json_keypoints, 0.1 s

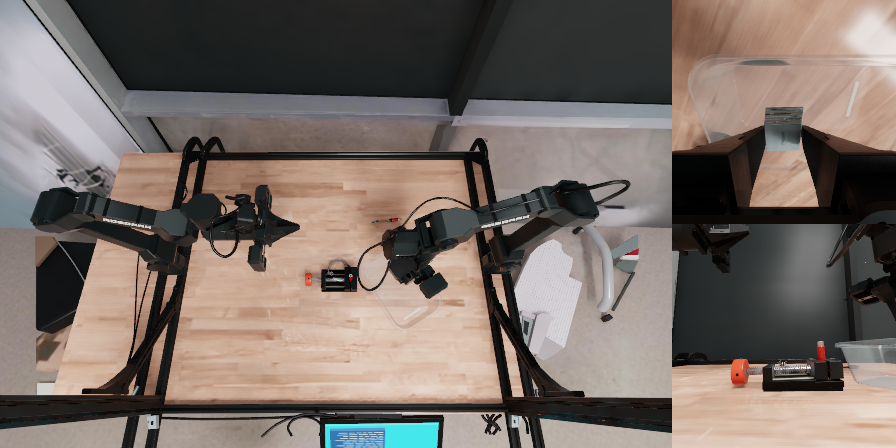R 270 50 94, 18 11 -98, -53 85 0, 29. Camera 452 344 1028, 0 -42 -91, -100 -1 0
{"arm": {"points": [249.1, 37.8, 211.5, 283.3, 29.7, 94.2, 257.5, 71.1, 94.0]}}

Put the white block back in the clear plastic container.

{"arm": {"points": [246.4, 66.5, 205.8, 273.0, 70.4, 88.5, 262.6, 87.5, 88.4]}}
